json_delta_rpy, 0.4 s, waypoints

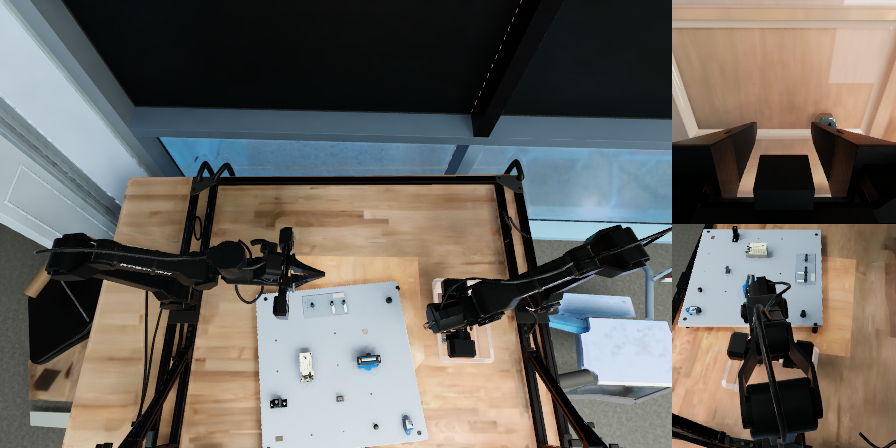R 217 64 28, 11 1 -99, -1 100 1, 46. Camera 489 262 1089, 2 -41 -91, -100 -2 -1

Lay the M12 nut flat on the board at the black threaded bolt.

{"arm": {"position": {"x": -3.6, "y": 36.5, "z": -1.9}, "rotation": {"roll": 4.3, "pitch": 0.4, "yaw": -0.1}}}
